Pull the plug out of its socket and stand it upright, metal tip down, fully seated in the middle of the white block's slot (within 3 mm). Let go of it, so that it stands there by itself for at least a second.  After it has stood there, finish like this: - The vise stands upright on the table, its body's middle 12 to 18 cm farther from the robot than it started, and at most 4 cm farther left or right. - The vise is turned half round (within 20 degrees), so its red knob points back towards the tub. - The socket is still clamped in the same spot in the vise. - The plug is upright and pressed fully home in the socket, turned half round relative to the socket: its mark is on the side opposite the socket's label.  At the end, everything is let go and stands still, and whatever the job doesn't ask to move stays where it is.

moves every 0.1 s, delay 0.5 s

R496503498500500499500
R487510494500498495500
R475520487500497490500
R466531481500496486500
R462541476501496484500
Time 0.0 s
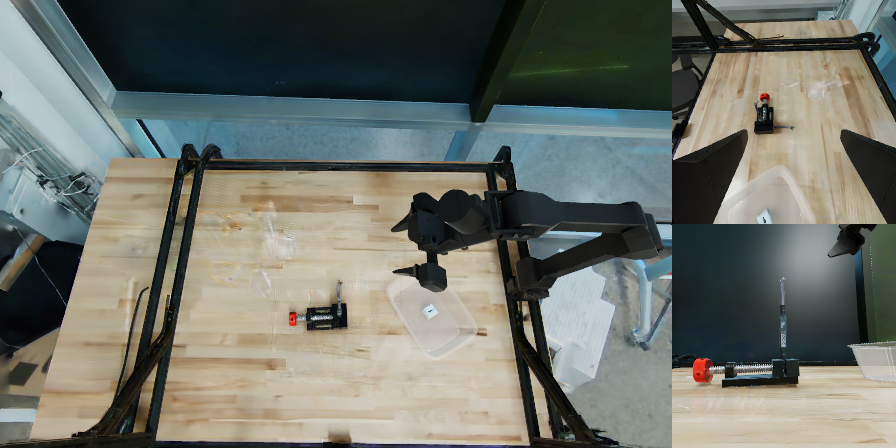C565 R529696321426567497502506600086

R462549473501495483500
R466553471502495483500
R473551473502495485500
R481542478502496488500
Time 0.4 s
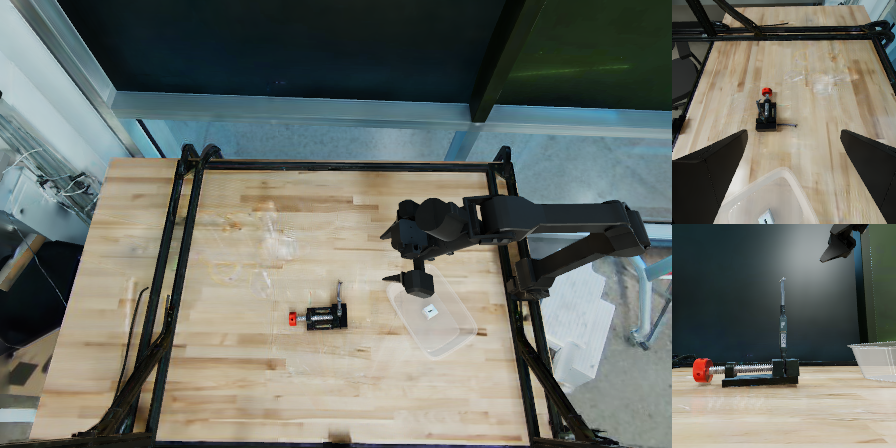C565 R520704316435576495499506600086

R489526487501498493500
R495510494
R498500499
hold
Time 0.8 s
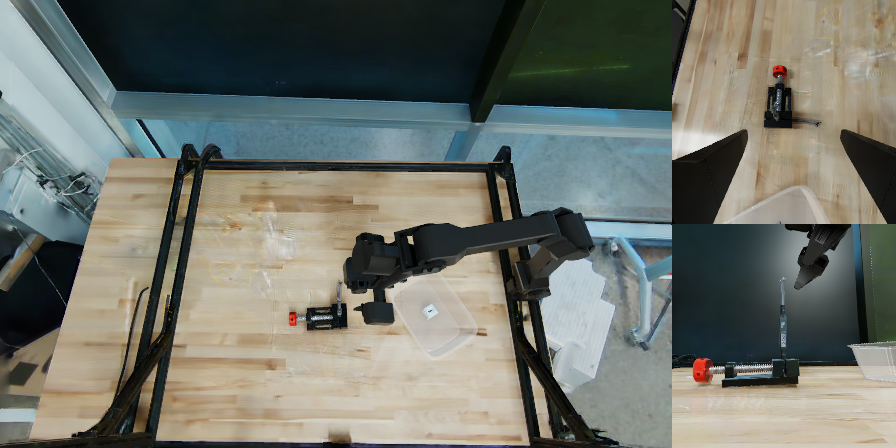C565 R508726305456589492493505600086

hold
hold
hold
hold
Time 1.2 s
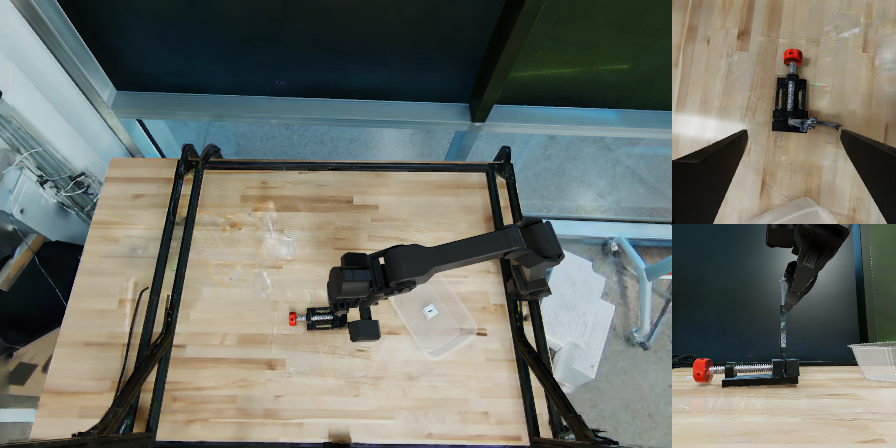C565 R505733302462592492491505600086

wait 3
R498504500501500500484
R496507499500501500484
R496510500500501500481
R497511500500501500490
R497510499500501500477
R496510499500501499492
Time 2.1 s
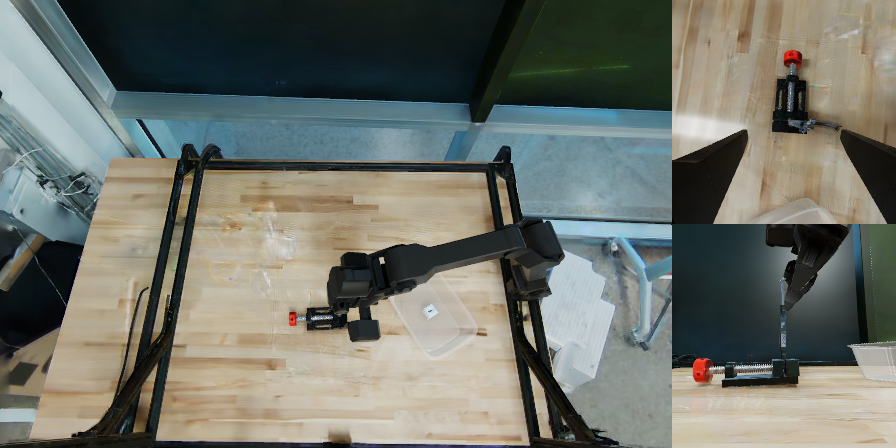C565 R505733302461592493492504600075

R498507499500500499493
R498506500500500500492
R498506499500500500482
R499507499
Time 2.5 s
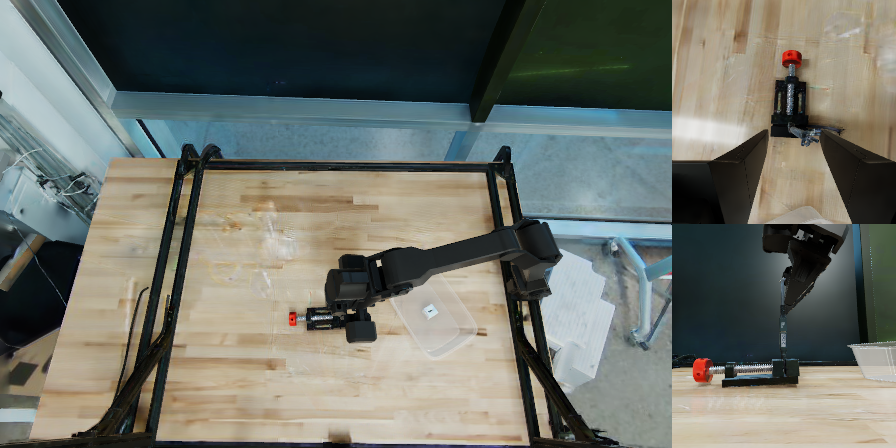C565 R503736302461592493493504600047

R500504500500500499482
R500501501500501500475
R500501500500500500490
hold
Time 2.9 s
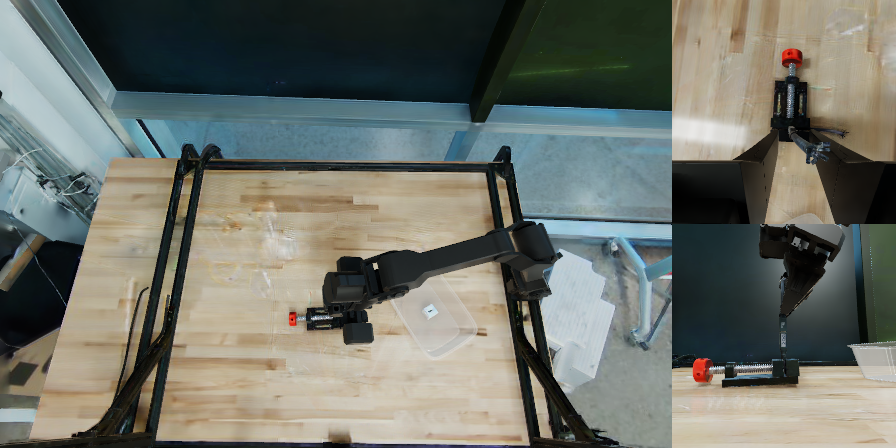C565 R502739302461592493493504600018

hold
hold
R500499500
R499497501
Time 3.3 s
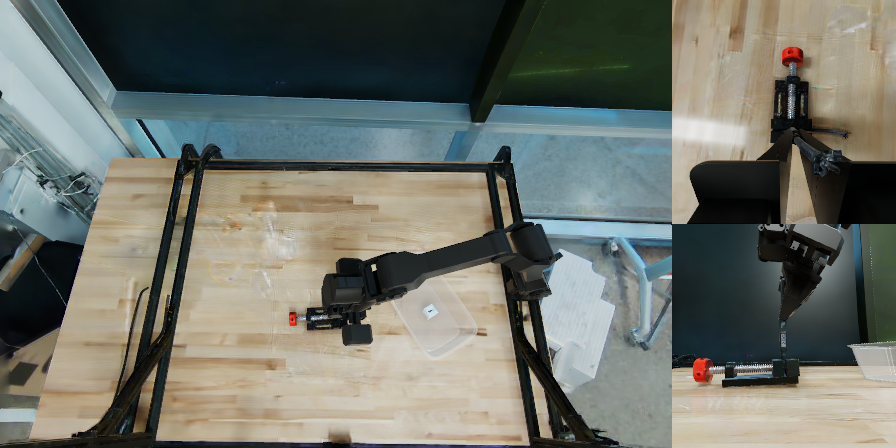C565 R502740301461592494494504600005

R498494500
R498494500
R498490500
R498485500
R499485500
R499490499
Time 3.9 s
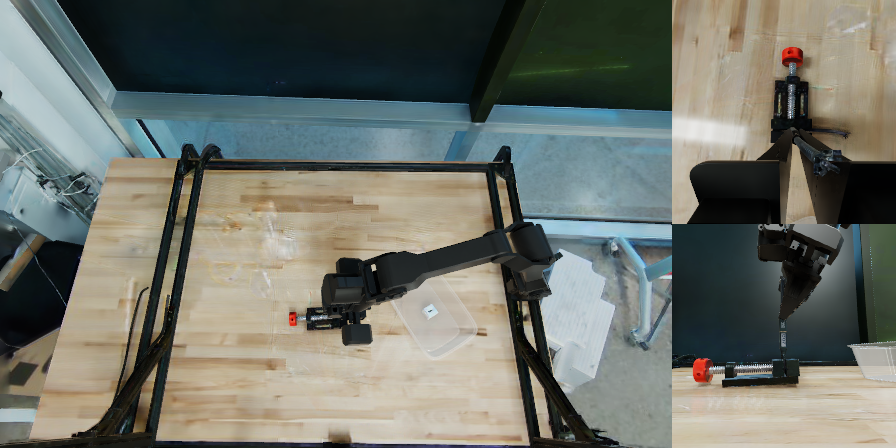C565 R502739301462592494494504600005

R500498500
hold
hold
hold
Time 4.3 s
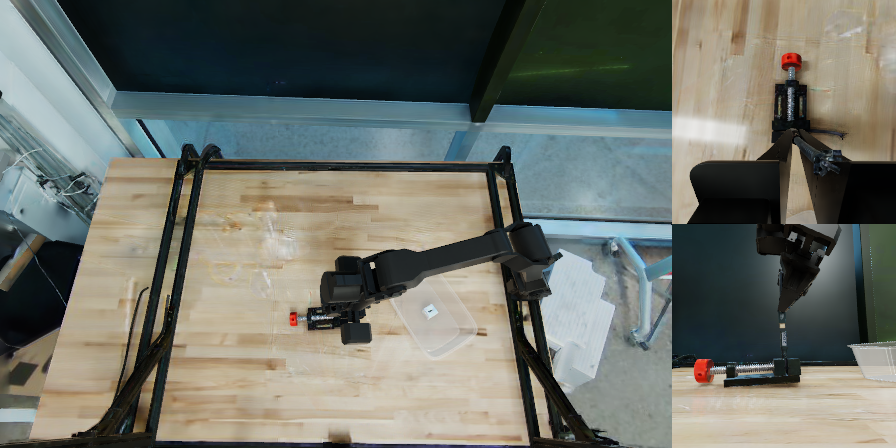C565 R501735301461592494494504600005

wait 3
R502500501
R507498502500499500496
R516498503500496499496
R525498505500494499496
R532499507500493499496
R538499507500492500496
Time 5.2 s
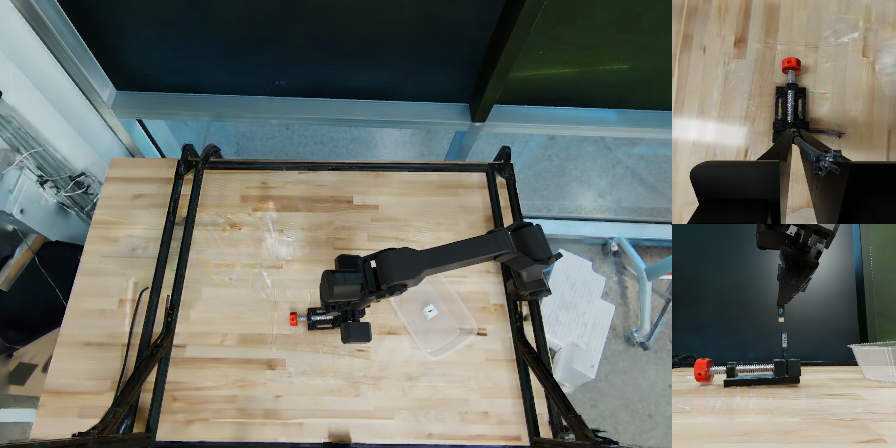C565 R502734301461592494494504600005

R544502507501490500496
R548505507501489500496
R551510507500489499496
R551513506500489500496
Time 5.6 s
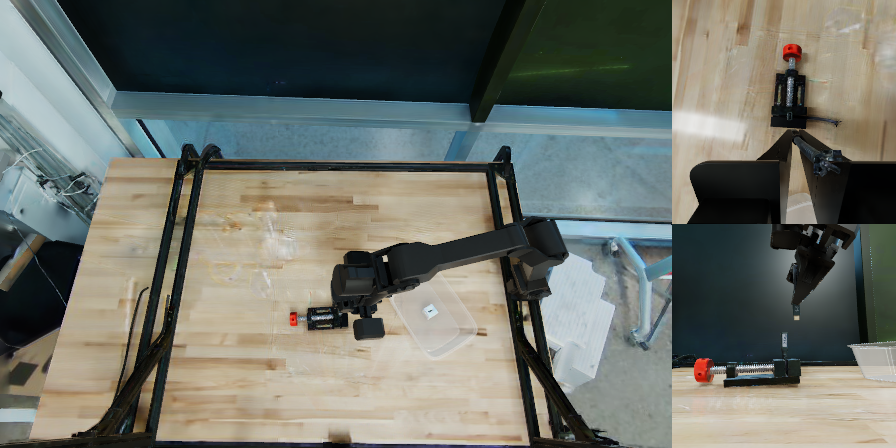C565 R511733304463592491488504599005

R551516505500489500496
R549518504500490500496
R546521503500490501496
R541521503500491501496
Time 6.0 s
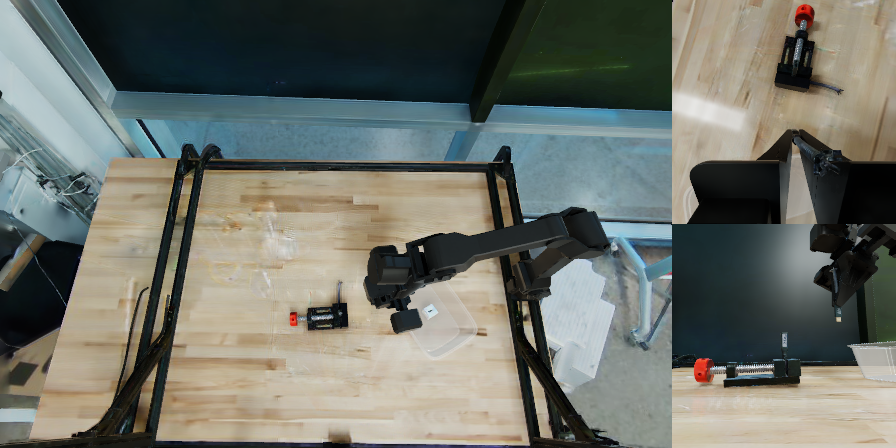C565 R530734306465593486474504596005

R536520501500492501496
R529517500500493501496
R521514500500495501496
R512509500
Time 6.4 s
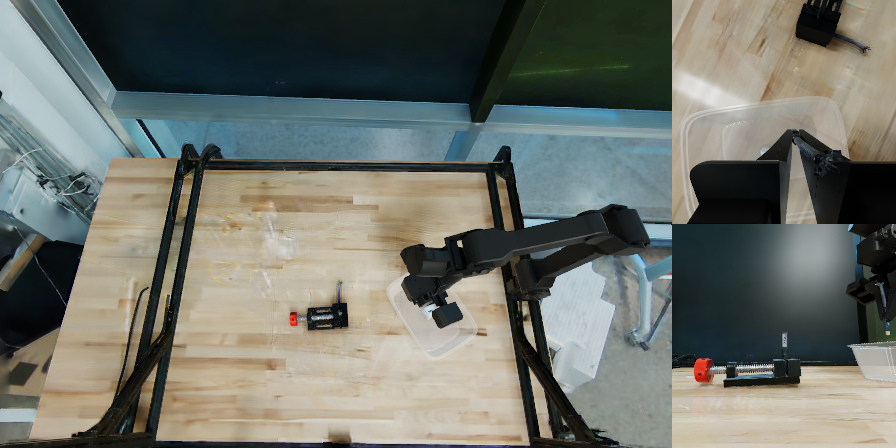C565 R551741308467593481460505592005

R504503500
hold
hold
hold
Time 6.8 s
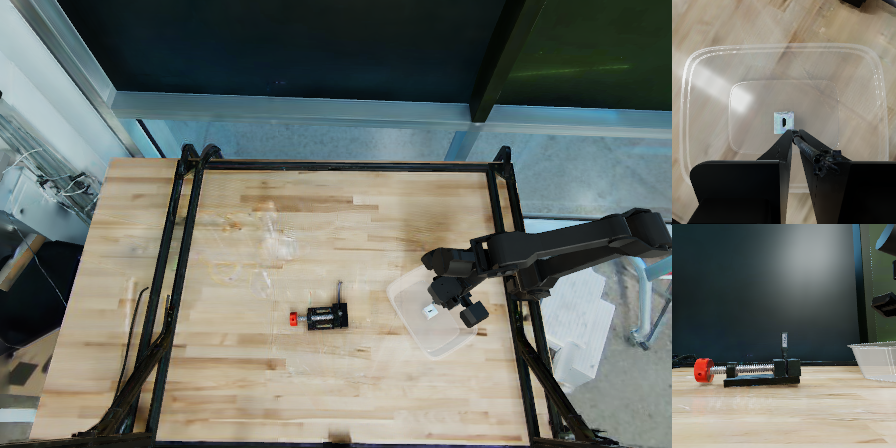C565 R563748308468592478451504587005

hold
R498501498
R497502497
R496502496
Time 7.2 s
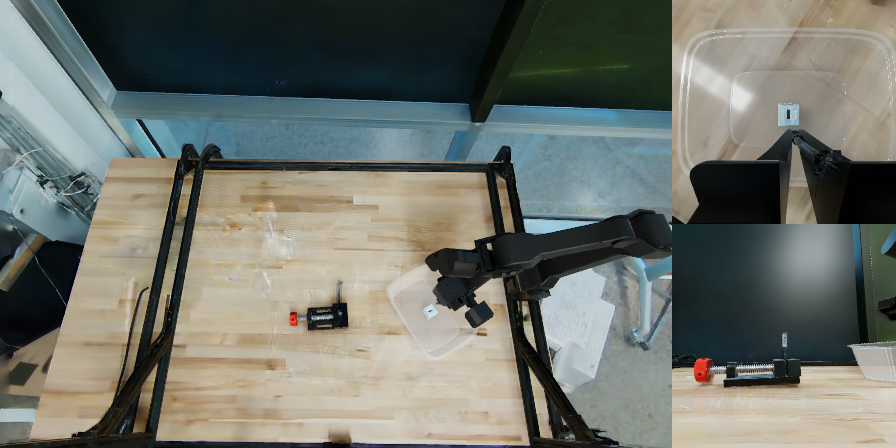C565 R564749308468592478451504587005

R497501497
R497501498
R497502497
R496502498
R496501497
R496501497
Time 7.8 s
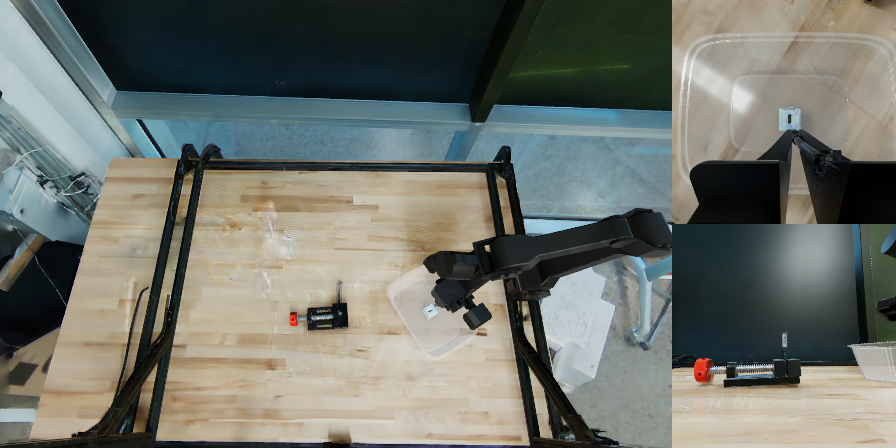C565 R563749307468592477451504587005

R496501497
R497501498
R497501498
R497501497
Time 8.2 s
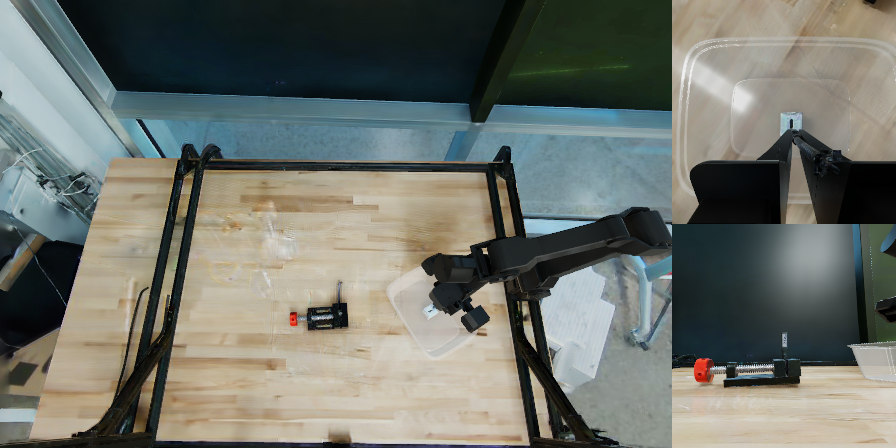C565 R562750306468592478451504587005

R498501499
hold
hold
hold
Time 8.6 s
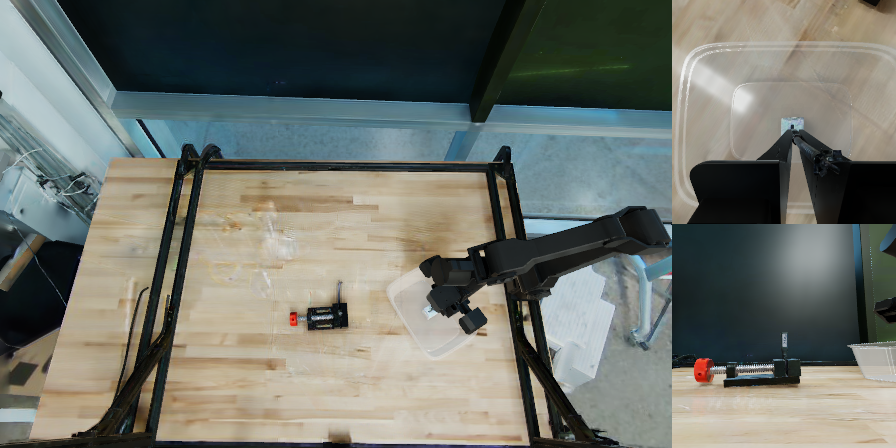C565 R560751305468592478451504587005

hold
hold
hold
R499500500
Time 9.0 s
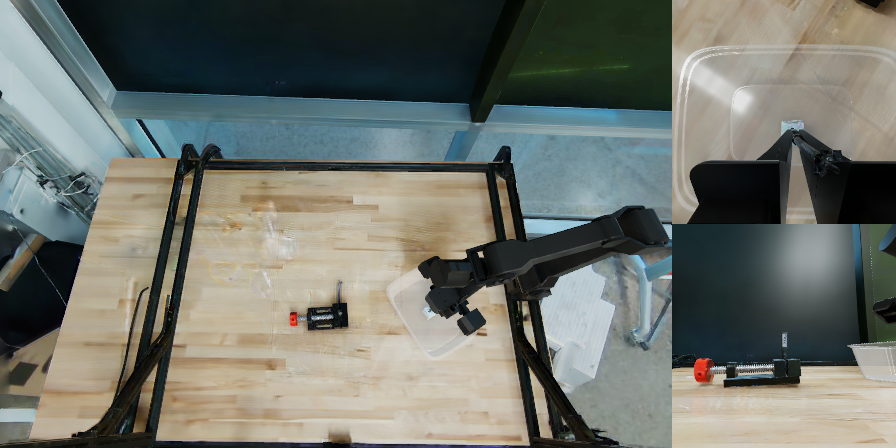C565 R560751305468592478451504587005

R499502500
R499503500
R500503499
R501504500
R501504500
R500504500
R500504500
R500504500
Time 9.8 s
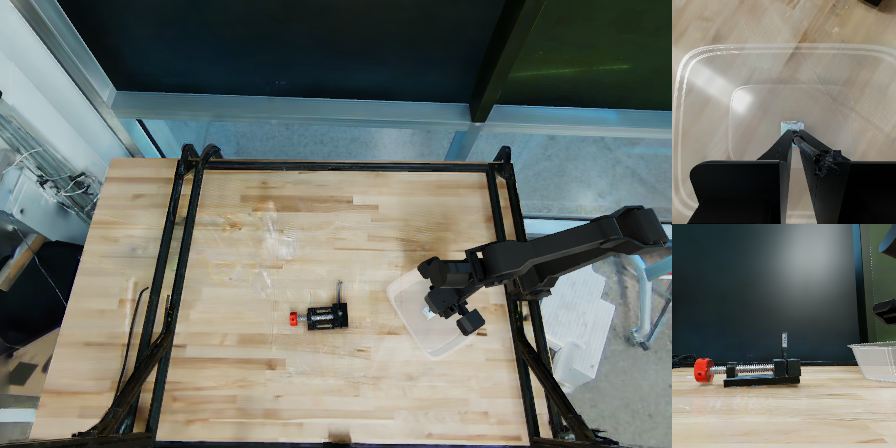C565 R560752305468592478451504587005

R501503500
R501502500
hold
R502502501
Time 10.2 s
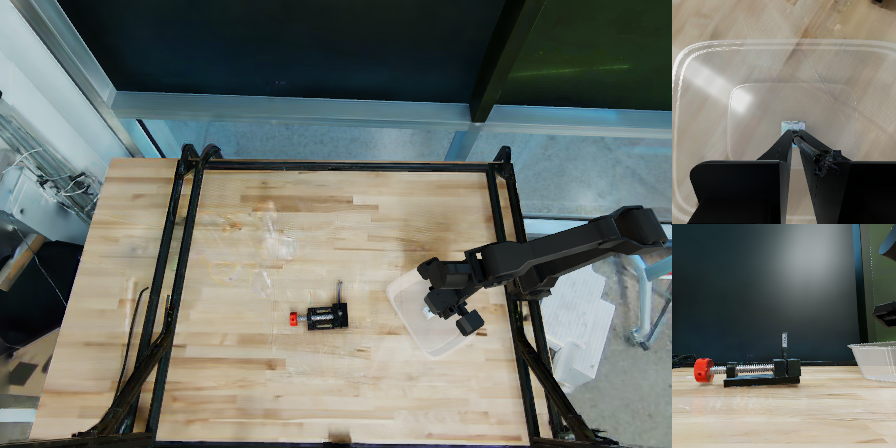C565 R560753305468592478451504587005

hold
R501500500500500499516
R501499500499501499516
R501496500500500499538
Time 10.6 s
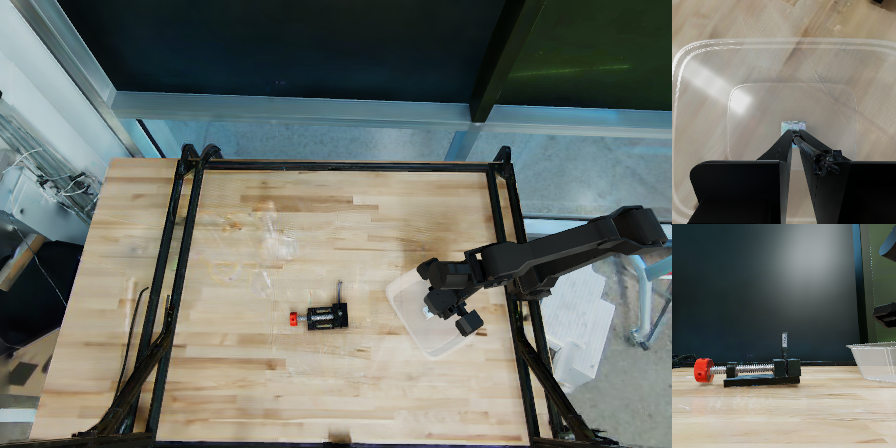C565 R559753305467592478451504587005

R499493500500500500521
R499494500500500501512
R499497500
hold
R499498500
hold
